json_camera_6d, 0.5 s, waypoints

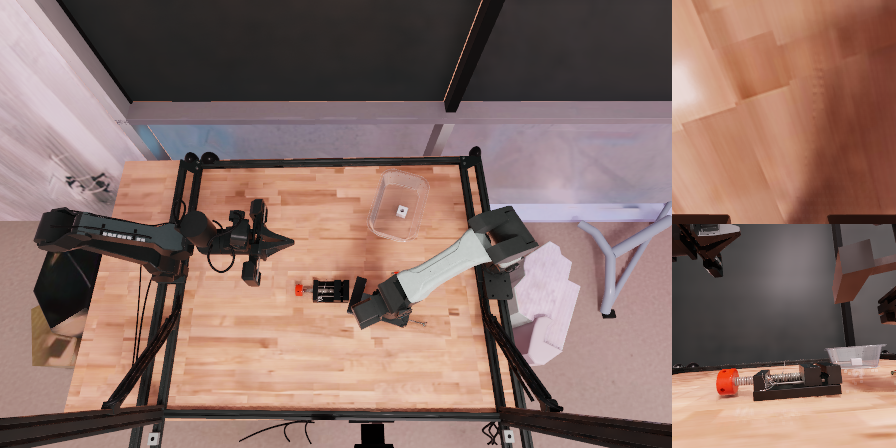R 179 251 1027, 5 37 93, 30 -89 34, 9. Camera 1068, 0 -39 -92
{"arm": {"position": [0.179, 0.251, 1.027], "rotation": [-0.954, -0.260, 0.152, 0.297, -0.890, 0.345], "gripper": 0.009}}

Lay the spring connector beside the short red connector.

{"arm": {"position": [0.169, 0.198, 1.043], "rotation": [-0.959, -0.259, 0.112, 0.282, -0.883, 0.374], "gripper": 0.000}}
